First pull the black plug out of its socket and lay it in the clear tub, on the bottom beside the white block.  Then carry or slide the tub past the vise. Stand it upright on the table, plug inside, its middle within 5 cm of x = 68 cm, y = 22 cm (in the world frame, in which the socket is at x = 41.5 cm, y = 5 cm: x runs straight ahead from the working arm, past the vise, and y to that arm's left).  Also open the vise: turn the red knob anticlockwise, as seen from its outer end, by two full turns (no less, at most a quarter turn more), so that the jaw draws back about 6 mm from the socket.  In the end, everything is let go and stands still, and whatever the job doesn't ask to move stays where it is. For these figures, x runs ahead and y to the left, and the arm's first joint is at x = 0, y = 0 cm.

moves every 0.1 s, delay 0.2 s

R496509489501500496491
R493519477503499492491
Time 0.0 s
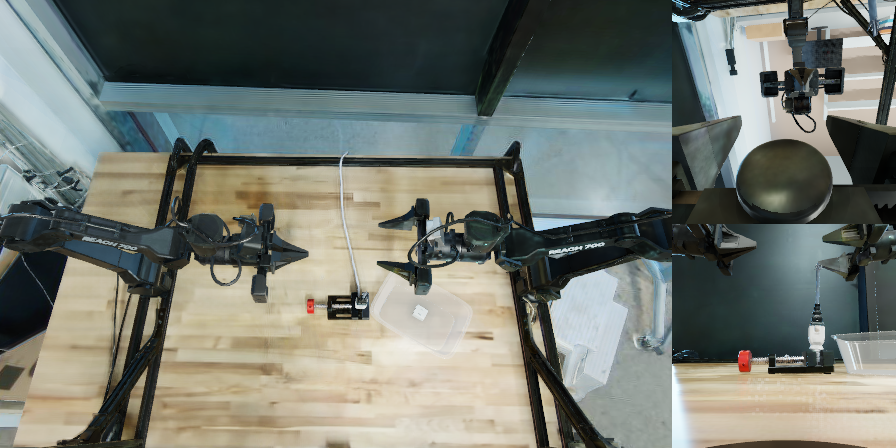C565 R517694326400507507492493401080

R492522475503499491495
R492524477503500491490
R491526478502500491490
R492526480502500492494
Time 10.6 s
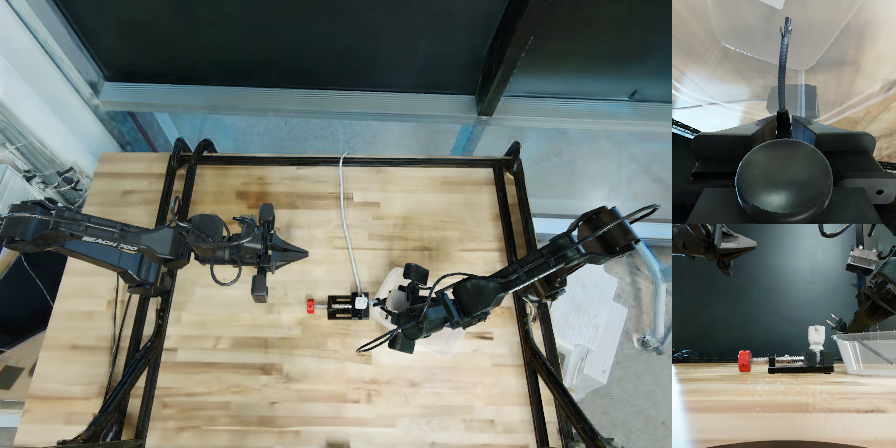C565 R524739308441575528475515404014

R509498500491512490490
R510502500490513489490
R510501500490512489490
R510502500490512488490
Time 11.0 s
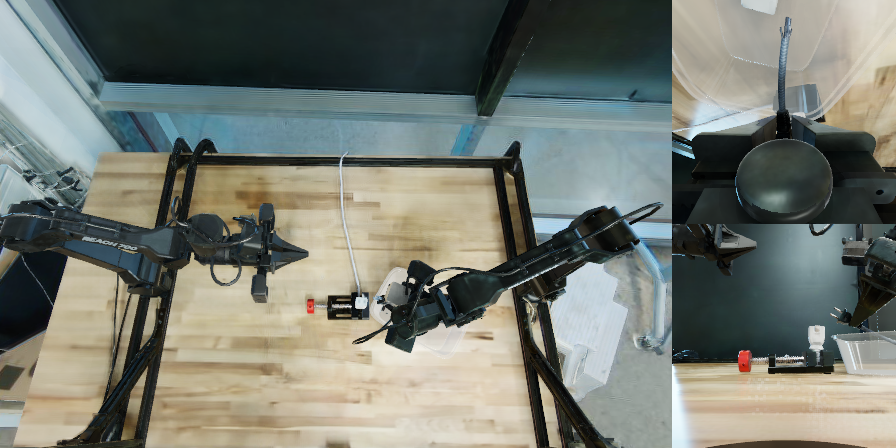C565 R527737308453584527463509407014

R510502499491512488490
R509502499491512489490
R510502499490513489490
R508501499491512490490
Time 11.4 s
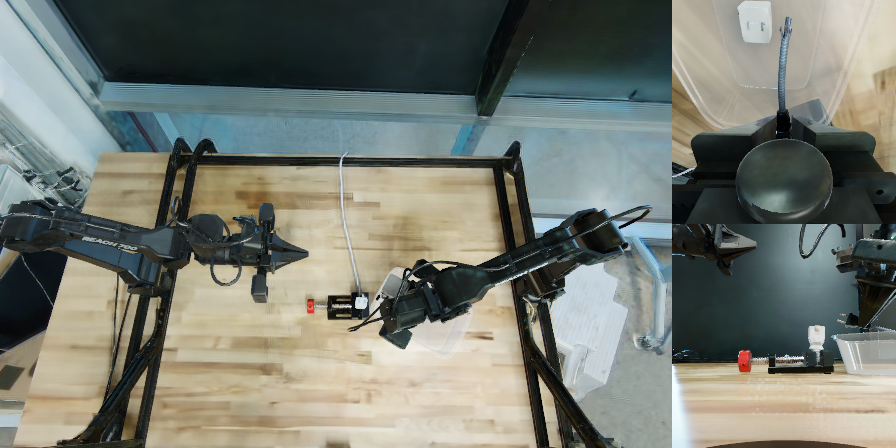C565 R531738307474594521447504415014

R508501499492510491490
R506501499494508493490
R506501500494508493490
R507501500494508492490
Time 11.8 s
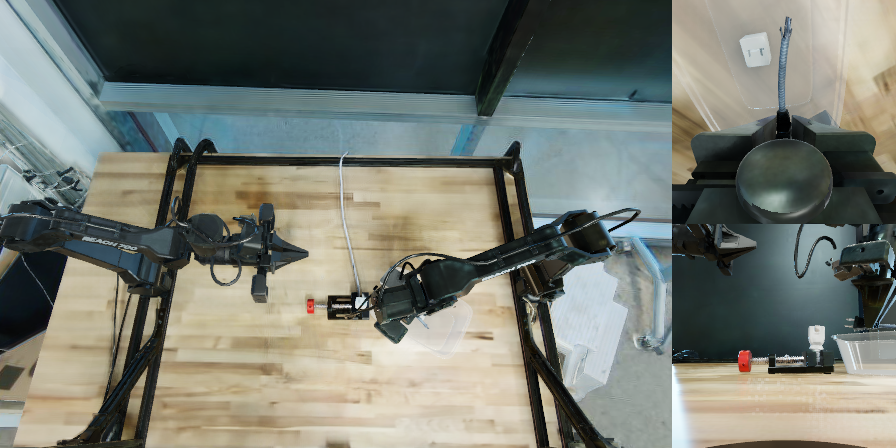C565 R534738307488598513436502424014

R506501499493508492490
R503501499496505496490
hold
hold
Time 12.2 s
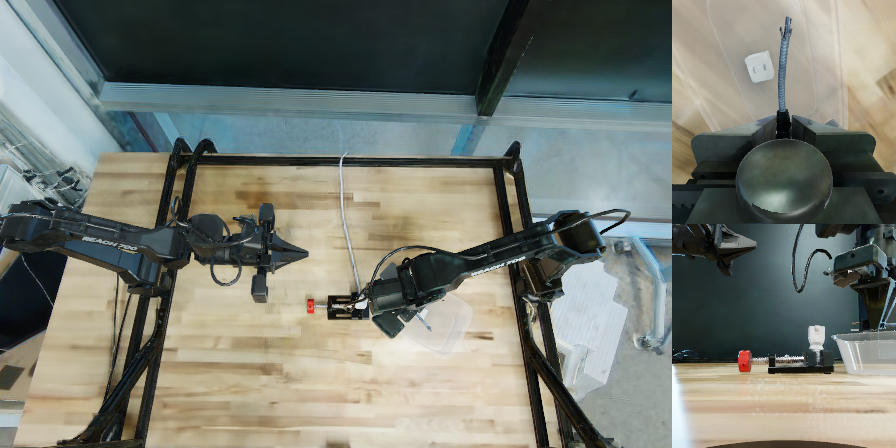C565 R536739307498600506428503431014

hold
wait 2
R501513500
R501526500
R500530500
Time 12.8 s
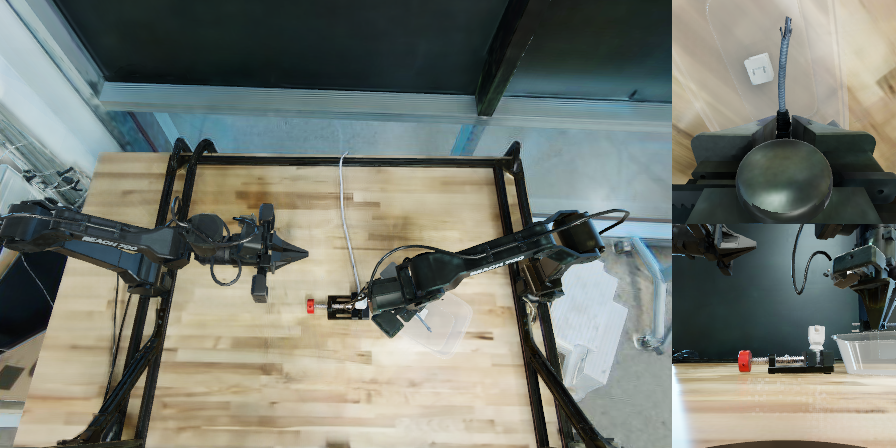C565 R536740307498600506428503431014

R500528500
R500520500
R500513500
R500509500
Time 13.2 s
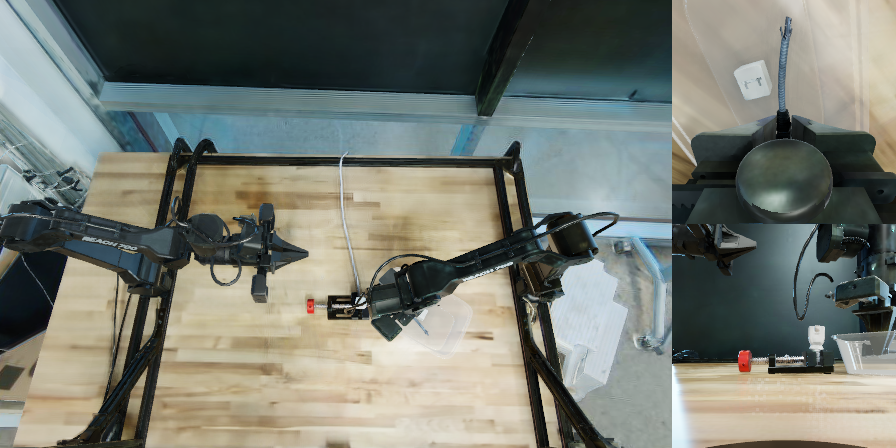C565 R537751307498600506428503431014

R500509501
R500506501500500499514
R500502500500500499511
R500500500500500500509
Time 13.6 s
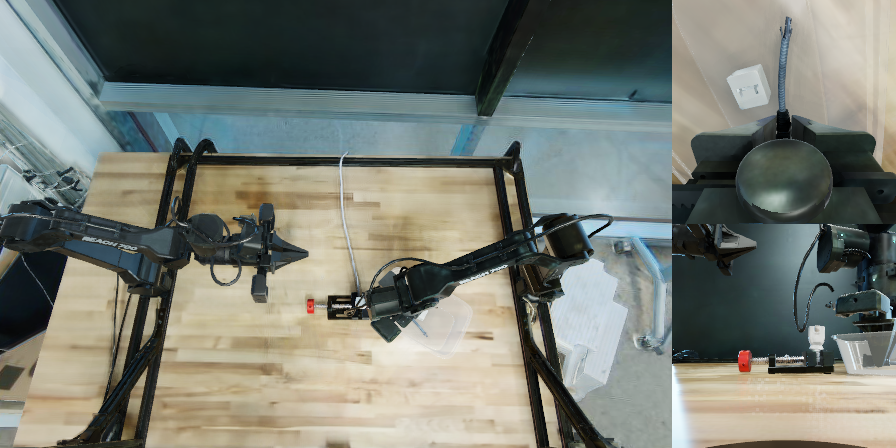C565 R537754307498600506428503431015

hold
hold
hold
R500490500
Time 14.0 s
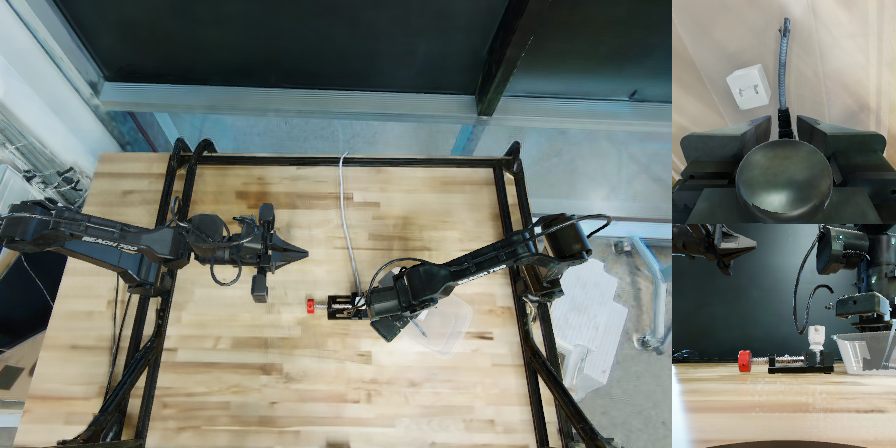C565 R537754307498600506428503431024

R500480500
R499469500507496503500
R500463501514493505500
R499475500510494504500
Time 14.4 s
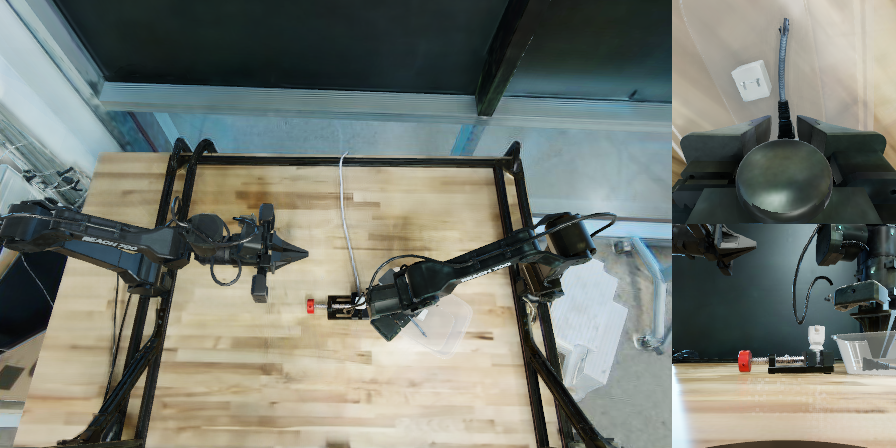C565 R537747307497600509429504430024

R500492500503498501500
hold
hold
hold
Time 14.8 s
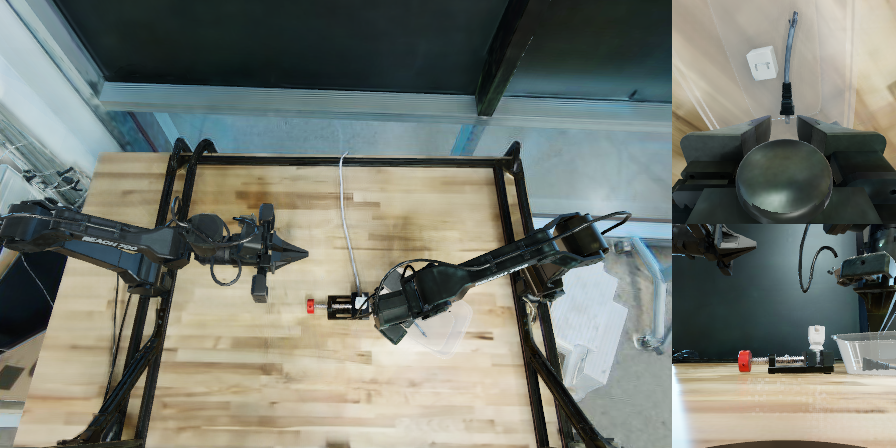C565 R536741307493598517433508427024

R502494493506497502500
R503489485512494505500
R504487481515492506505
R504488482515492506505
R503491481515492506505
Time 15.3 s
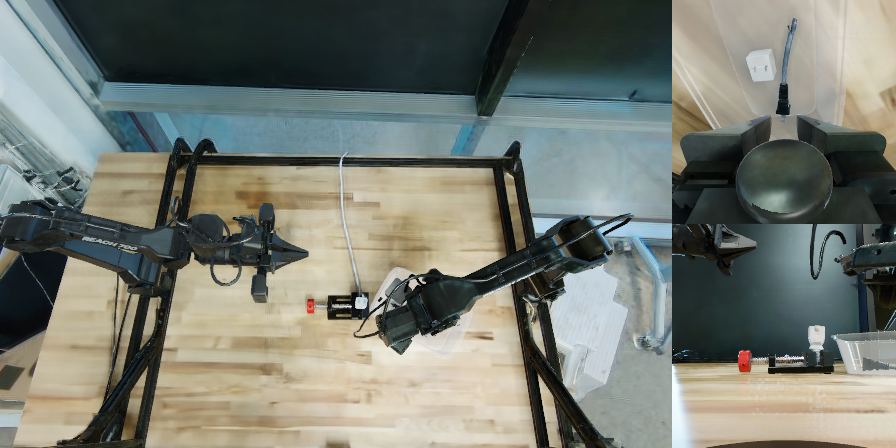C565 R537738302486595529438515423026

R504494481515493506500
R504497481514492506500
R503498481514492506500
R502499489509496503500
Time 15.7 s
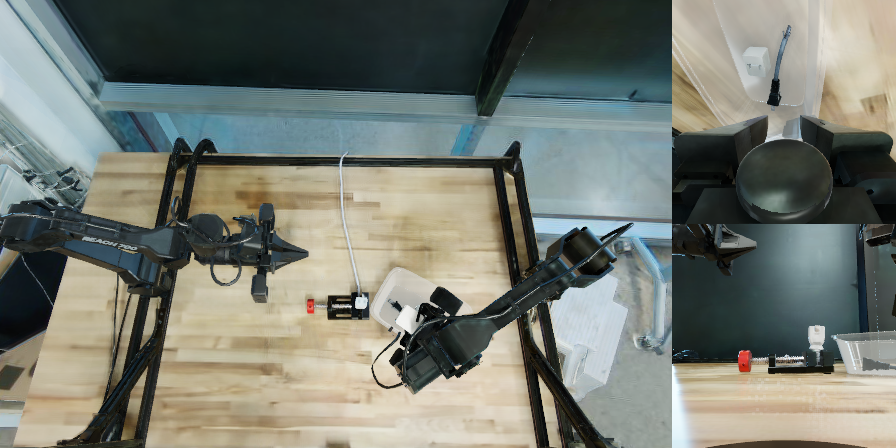C565 R539735295475585546445526421030

R502499490508496503500
R502499490508496503500
R502500488509495503500
R501499493505497502500
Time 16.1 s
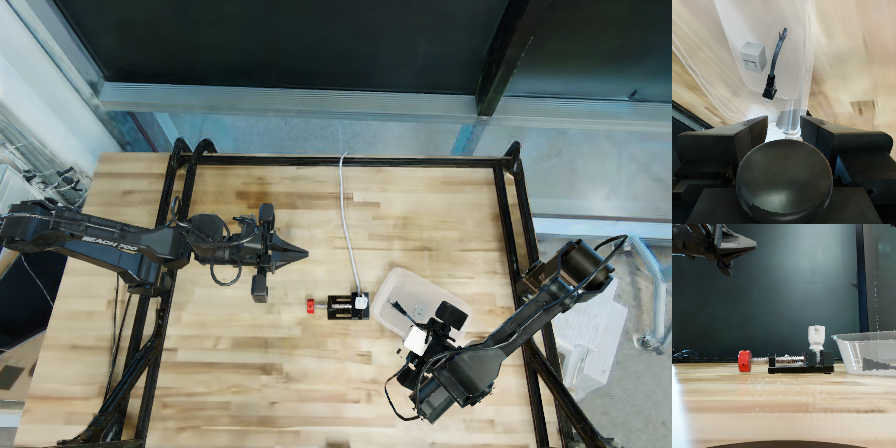C565 R539735289467577555450535421030

R501499495505498502505
R501500495505498502505
R501500493505497502500
R501500494504497502500
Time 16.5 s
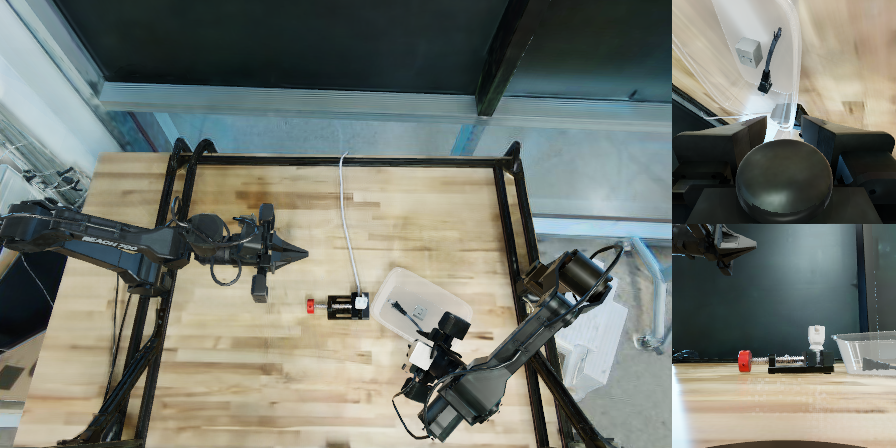C565 R540735287462571559452540422034

R501499494504498502500
R501499494504498502500
R501500496503498501500
hold
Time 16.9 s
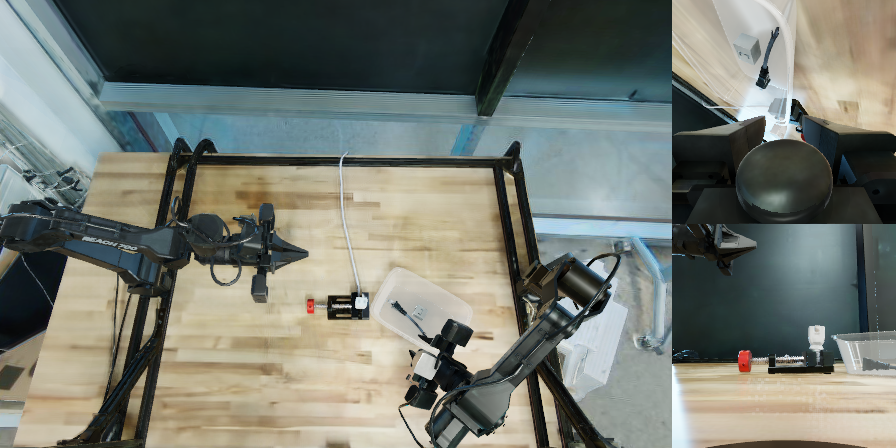C565 R540735285459567562454543423035

hold
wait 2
R502510504
R505521509
R506524509
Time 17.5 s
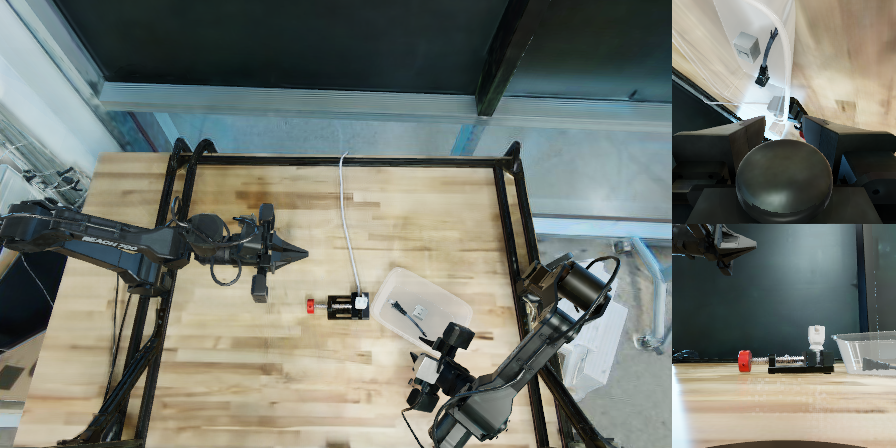C565 R541736285458566562454544423035

R505521507
R503515506
R502512505
R501507503500500500465
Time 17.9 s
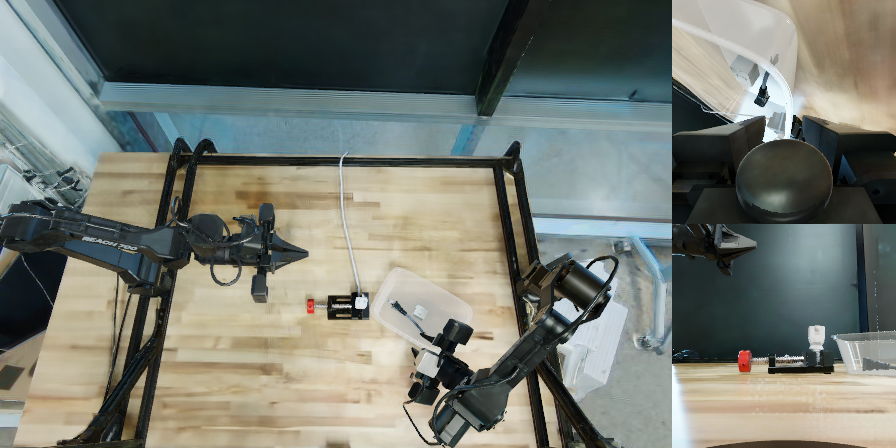C565 R543744288458566562454544423035

R501503501500501500465
R500500500500501500478
hold
hold
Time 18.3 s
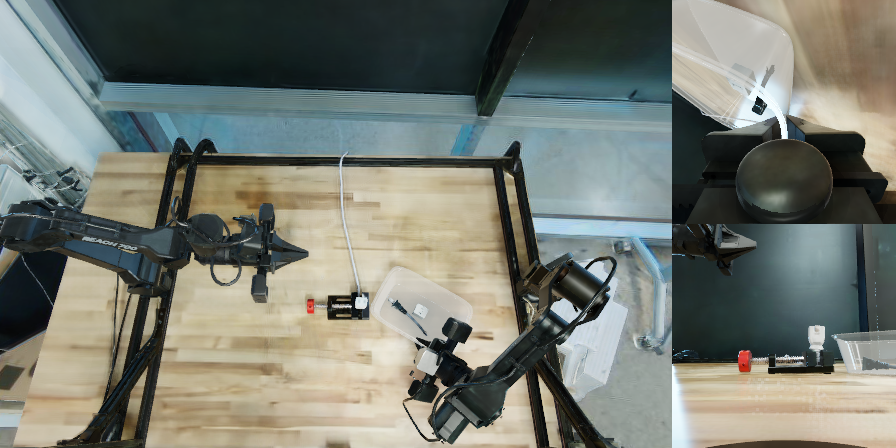C565 R543746289458566562454544423004

hold
R500495499
R500489500
R502480498
R503473495
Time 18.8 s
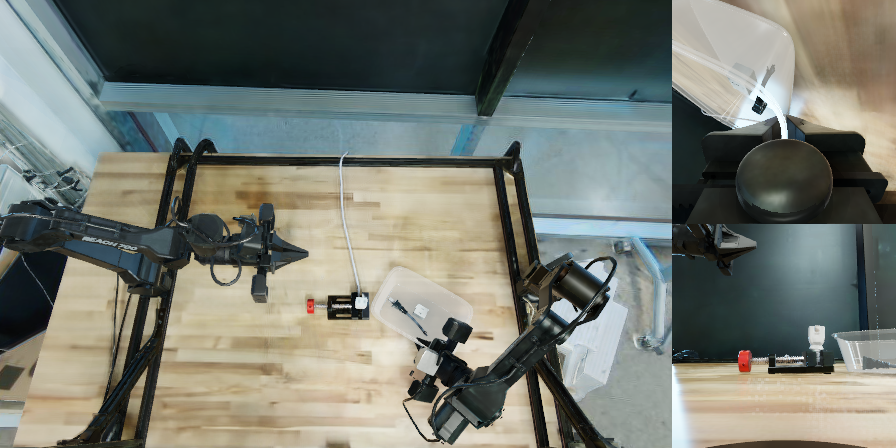C565 R543744289458566562454544423004

R505468493
R506466493
R504479496
R501493499
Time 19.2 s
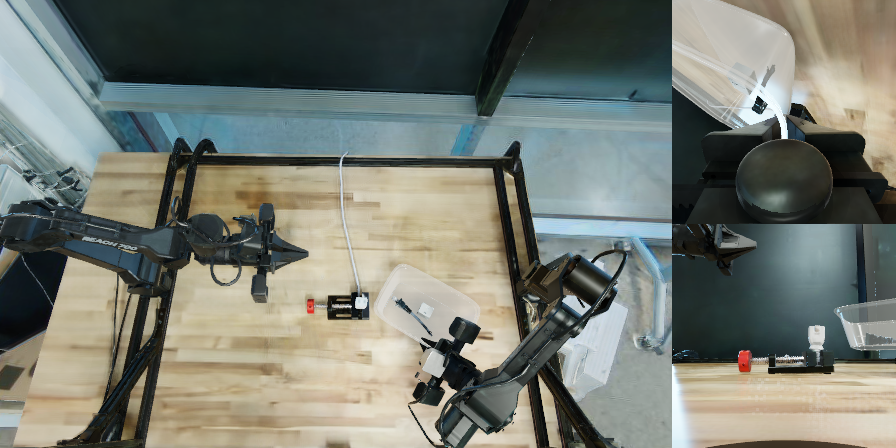C565 R544732286458566562454544423004

hold
hold
hold
hold
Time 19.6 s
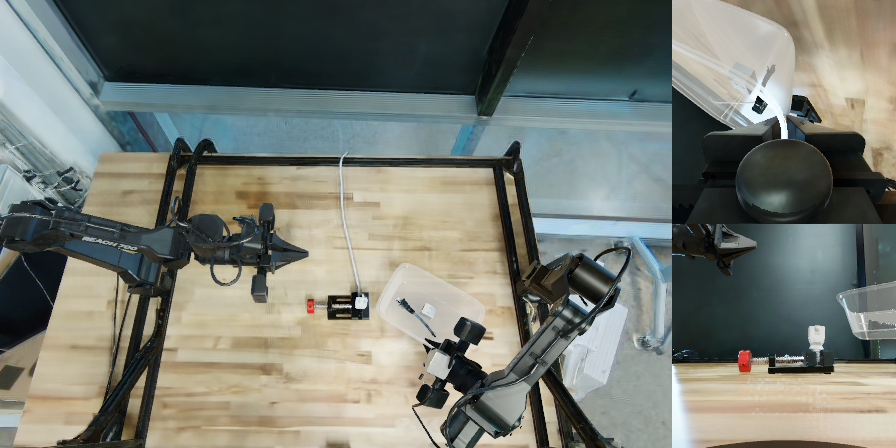C565 R545730286458566562453543423004

R495498486500495500496
R491496471500491500496
R489495465500489500496
R484495468500488500496
R479495470500487500496
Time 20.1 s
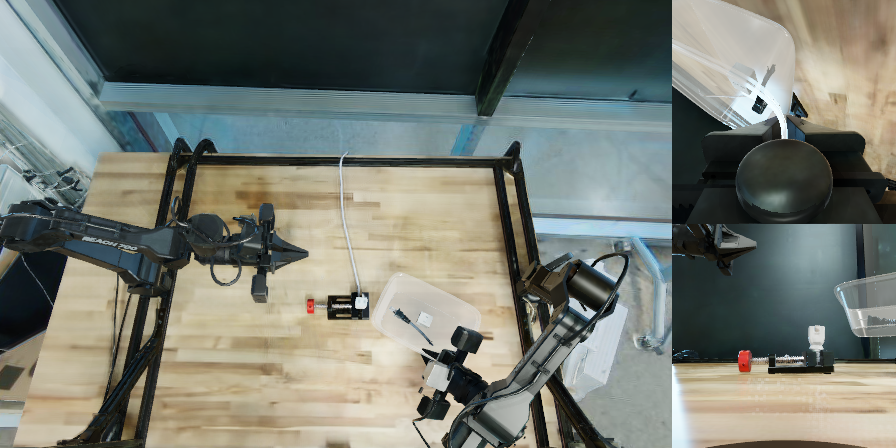C565 R542730277452566558461543419004

R479496473500488500496
R475497479501488500496
R469497483500486500496
R470498487500487500496
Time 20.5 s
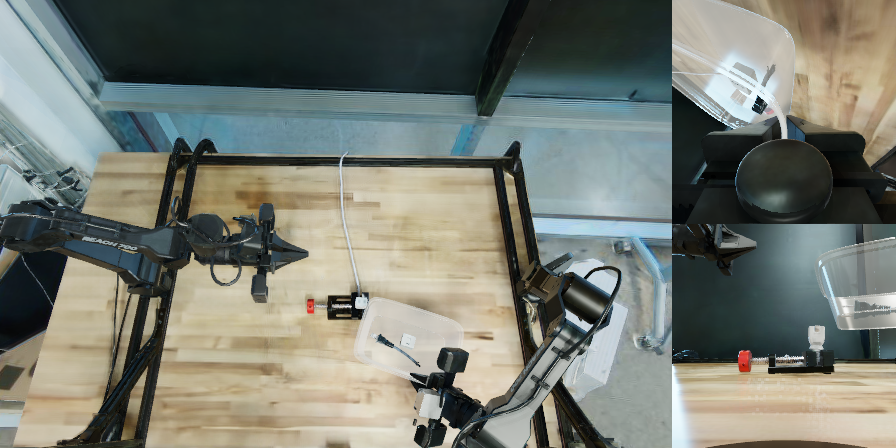C565 R533728266444567549476544413004

R470498490500488500496
R467497492500488501496
R466498494500488501496
R466499495500487500496
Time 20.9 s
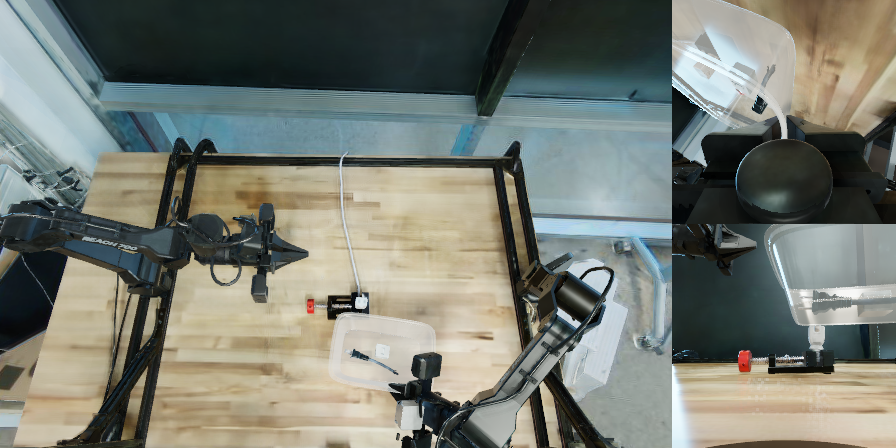C565 R520728262436567538492544410004

R465500495500487500496
R465499496500487500496
R465500497500488500496
R463500498500488500496
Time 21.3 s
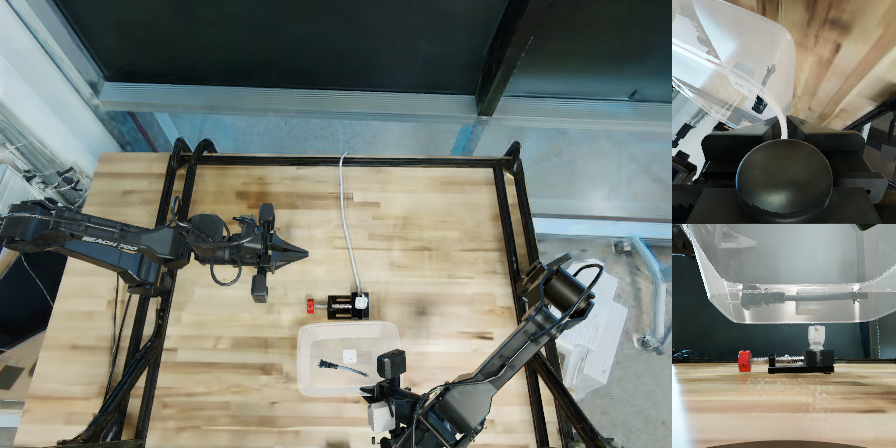C565 R506728261431568526509544411004

R463500497500488500496
R464501499500488500496
R463501499500488500496
R463502499500488500496
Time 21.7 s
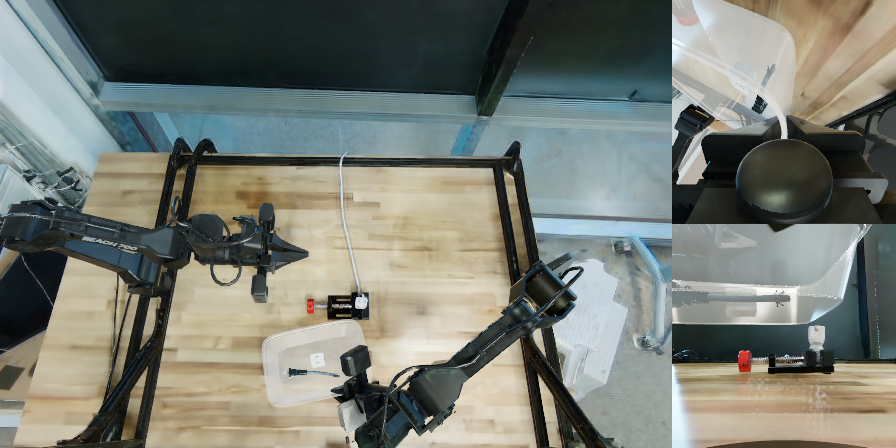C565 R492729260429569514524543413004

R464502499500489500496
R464503500500489500496
R464502500500489500496
R465506499500489501496
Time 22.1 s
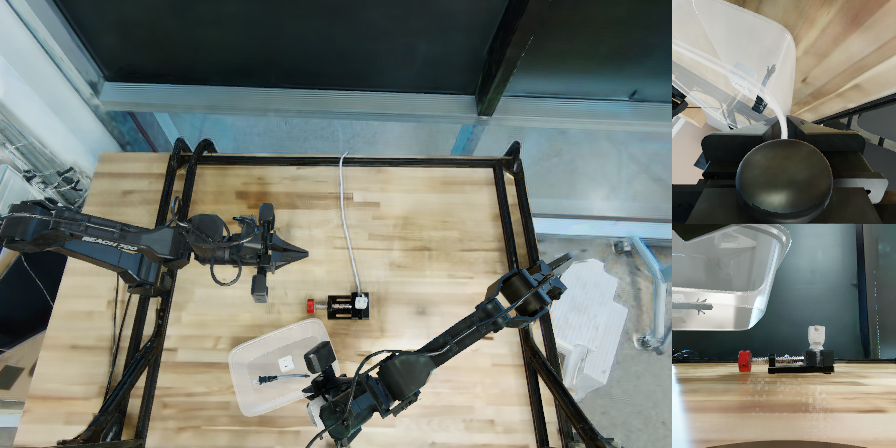C565 R477731260428570503537542417004

R465510499499490501496
R471511500500492500496
R478518499500494500496
R481527498500495500496
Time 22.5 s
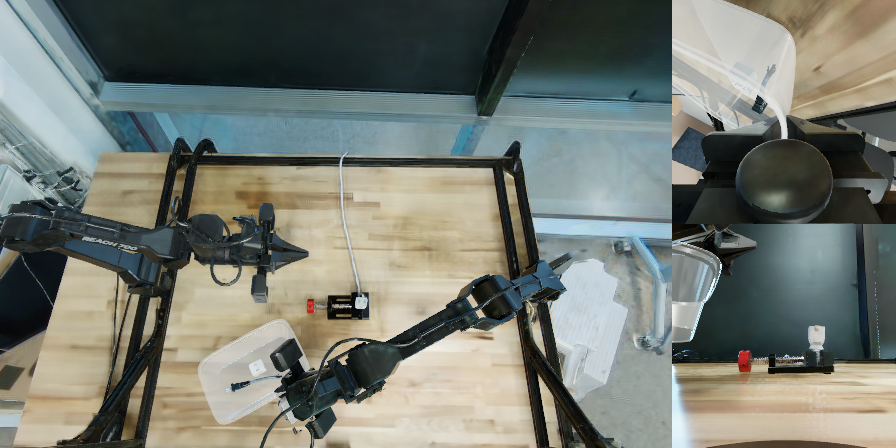C565 R464735260429570492549541423004

R488522497500497500496
R495511498
R499505500
R500509500
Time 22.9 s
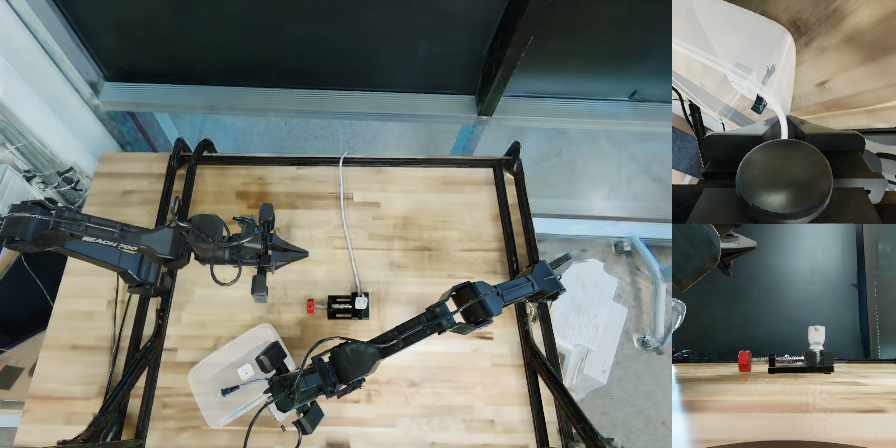C565 R459743260429570489552541425004

R500510500
R500507500500500499522
R501504500500500499522
R501502500500500499517
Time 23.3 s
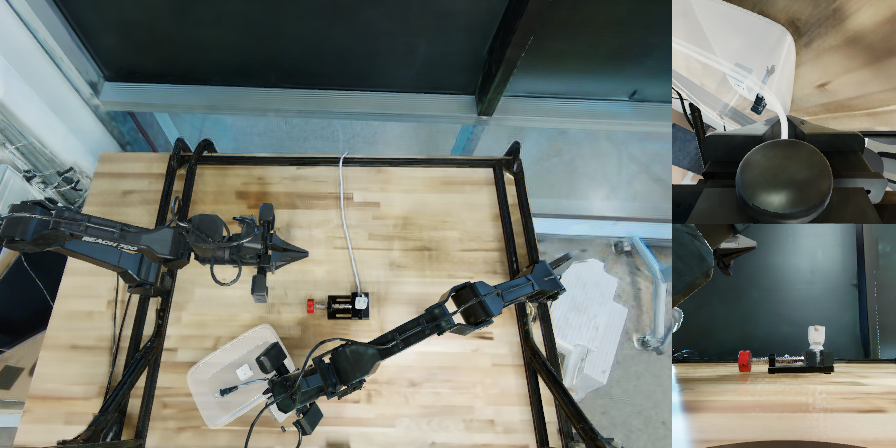C565 R459746260429569489551541425008

hold
hold
hold
hold
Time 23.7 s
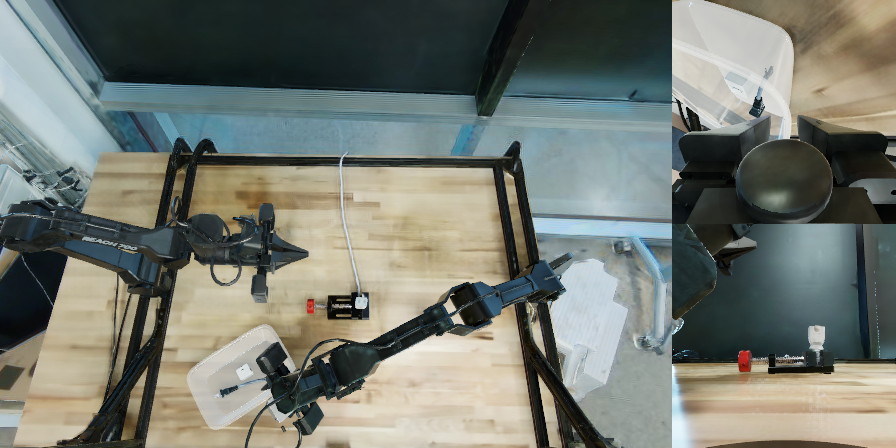C565 R459746260429570489552541425025

R506492501
R512483503
R518472504500500501508
R521466504500500501508
R514478503500500500505
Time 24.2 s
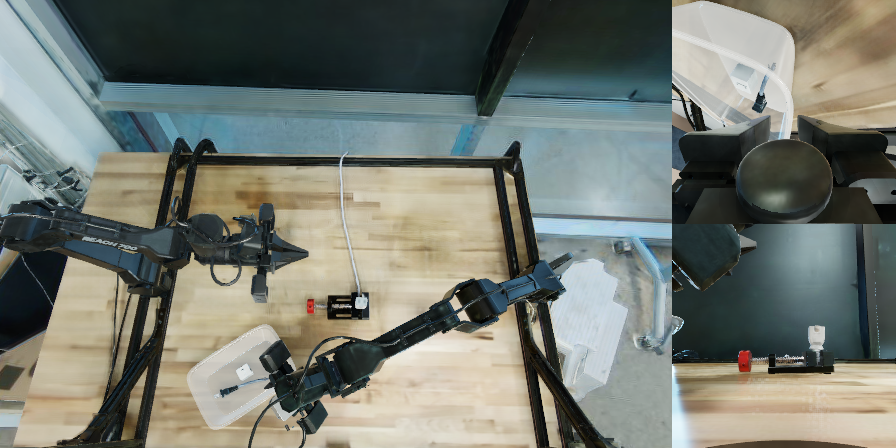C565 R463740261429570489552541425028

R505492501
hold
hold
hold
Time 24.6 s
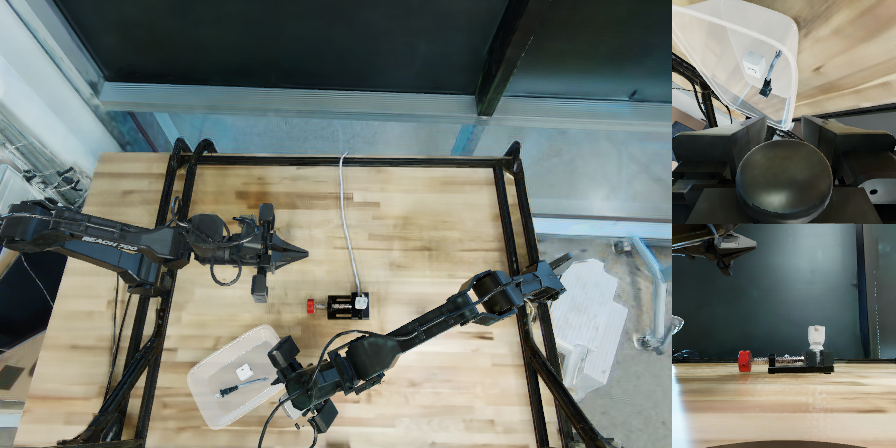C565 R466734261429570489552541425033

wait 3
R505498514500502500507
R510496528499505499507
R513495535499506499500
R508496521499503499500
R508497521499503499505
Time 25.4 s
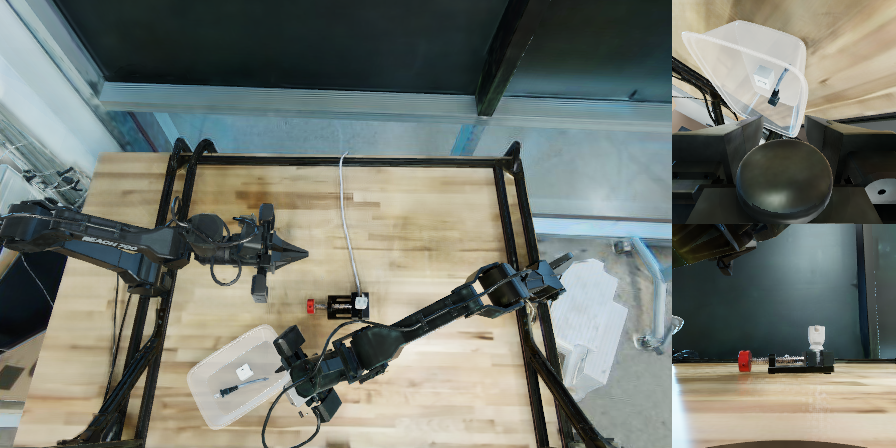C565 R470733270429570492548540422039

R511498528499505499505
R513498536499506499500
R511501536499505499500
R510504535499505499500
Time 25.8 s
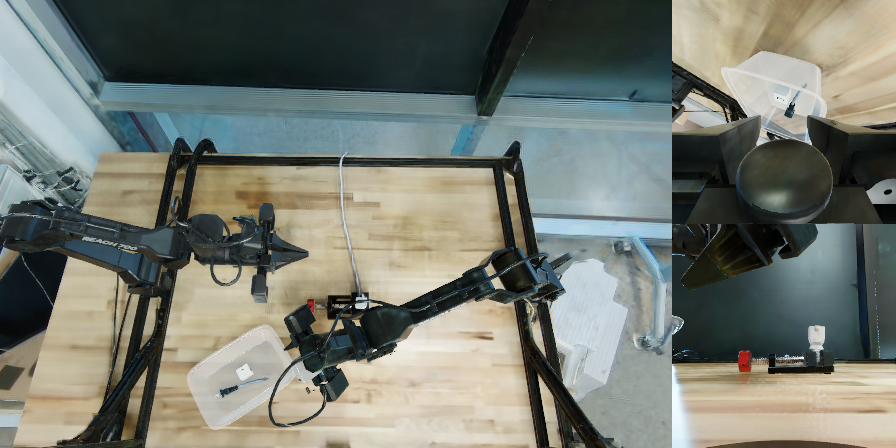C565 R474732281430571496544538419044

R510507534499505499500
R509510534499504499505
R507512533499504499505
R506513530499503499500
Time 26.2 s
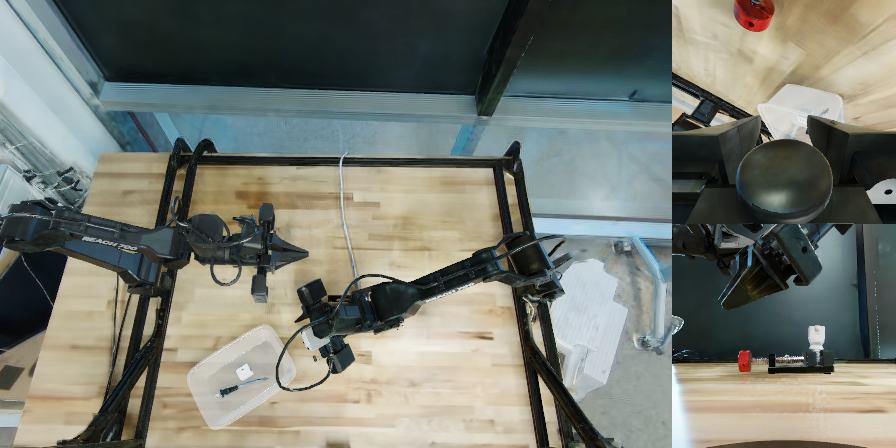C565 R478734295431572500538536415045

R504508520
R502509514500501500500
R502510511
R502511511500501500500
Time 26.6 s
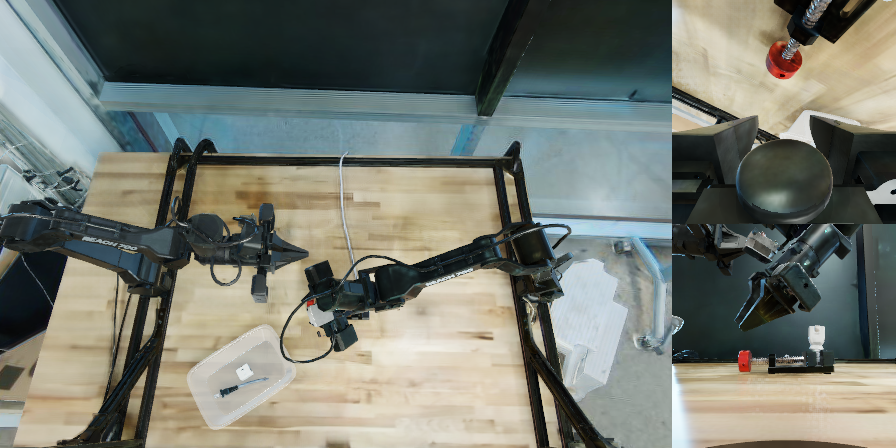C565 R480738304432573501536535414048

R501510510
R501507507500501500500
R501506506
R501505505
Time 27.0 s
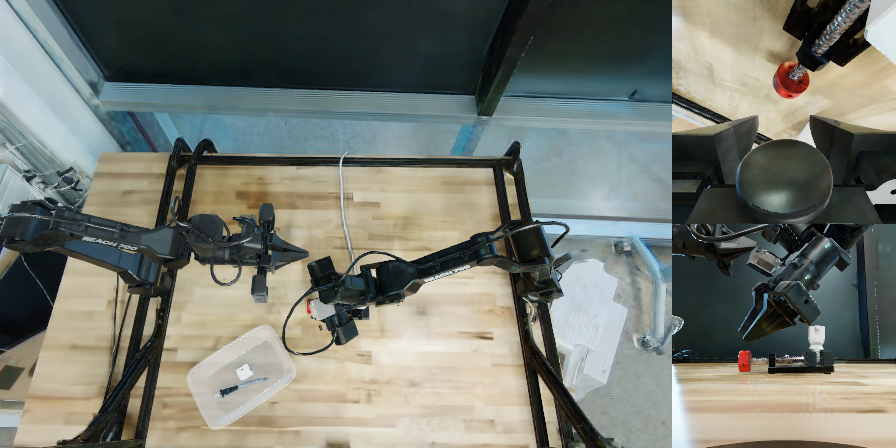C565 R481742308432573502535535413048

R501505505
R500504504
R500504504500501499500
R501504503
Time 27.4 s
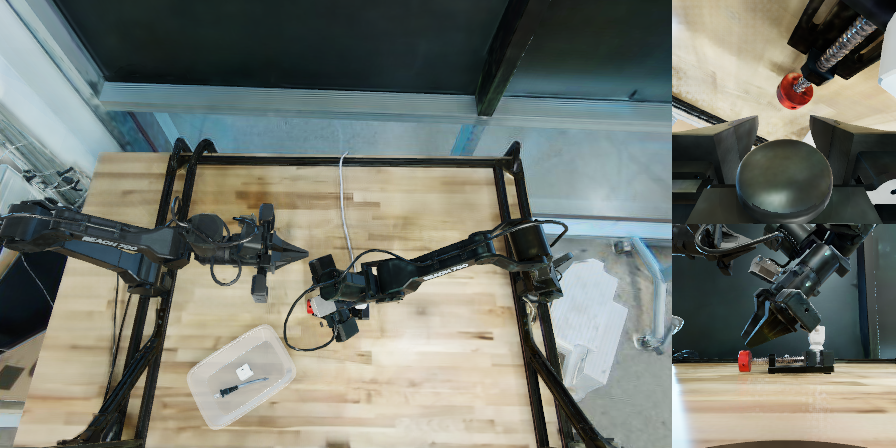C565 R481744310432573502534535413048

R500502502
hold
hold
hold
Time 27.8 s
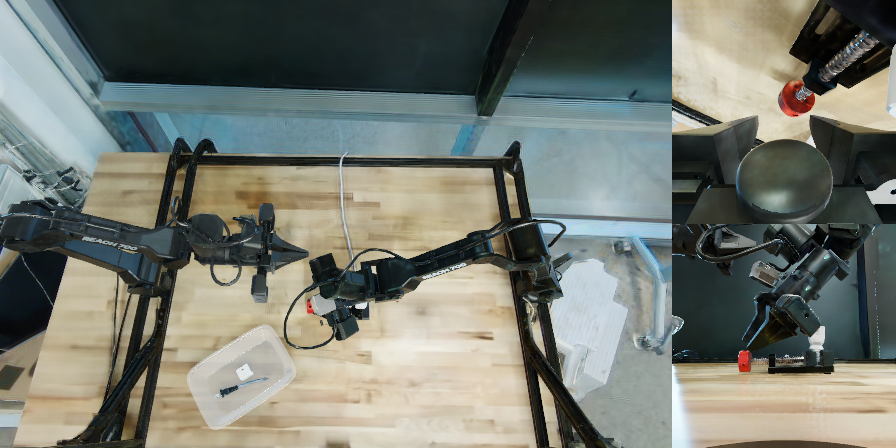C565 R482745310432574503534535413048

hold
R500505499
R498508500
R499510499
R499508499500500500492
R499506499500500500492
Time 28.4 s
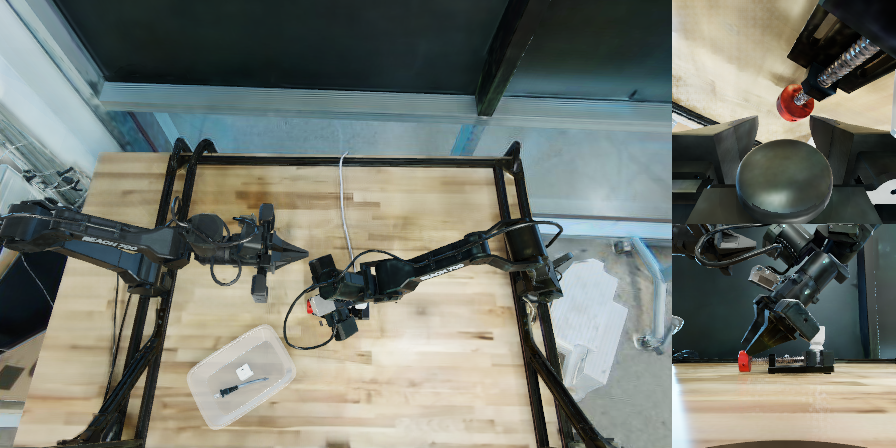C565 R481748310432574503534535413048

R499506499500500500495
R499506500
R499508501
R499505502
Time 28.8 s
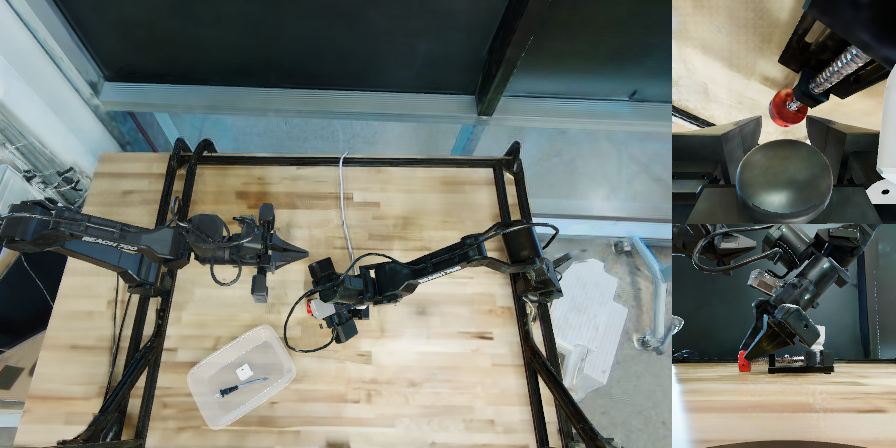C565 R481750309432573502535534413041

R500503502486514500486
R500501501471528500486
R500499502464536500490
R500499502465536500491
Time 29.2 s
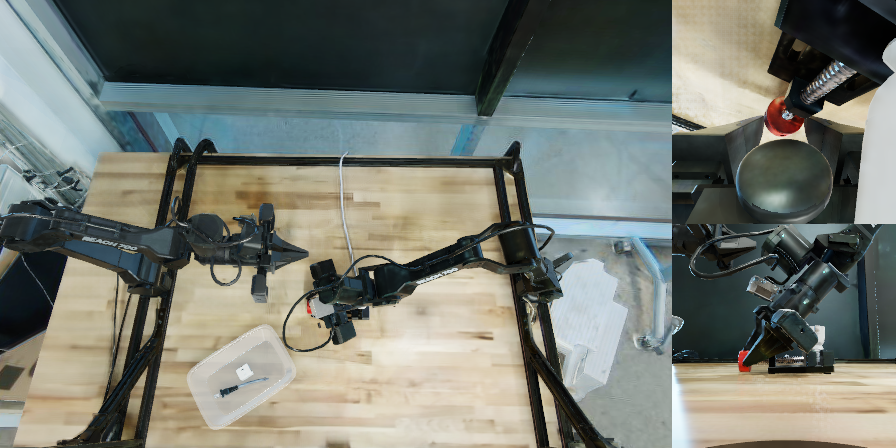C565 R481752309432574501518518403037

R499499501465536501500
R499499501465536501500
R500500502493508500508
R500500502522479500507
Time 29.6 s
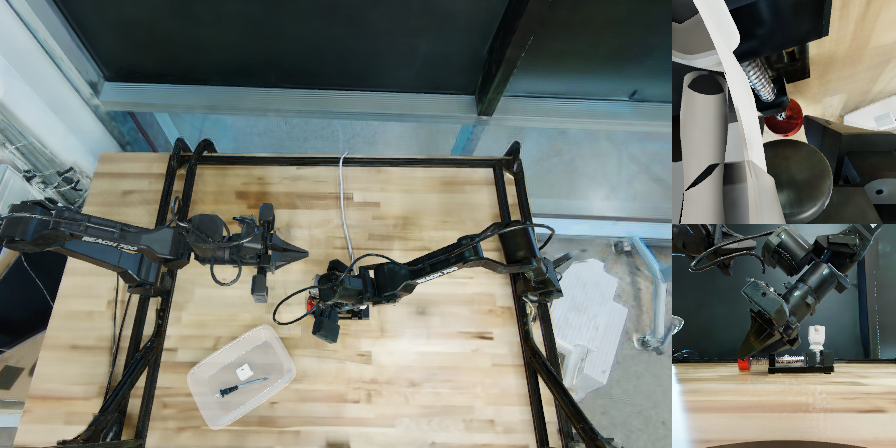C565 R481752309432574502467472410038

R500500501537464500506
R500500500535465500500
R500500499534466499494
R500500500535465499493
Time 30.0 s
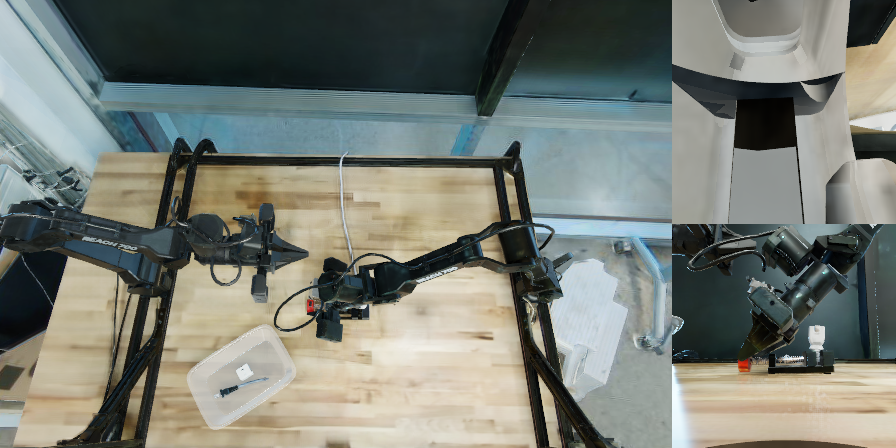C565 R481751310432573502503506400044

R500500501507493500485
R500501502479522500489
R501501502464537500490
R500500502465536500491
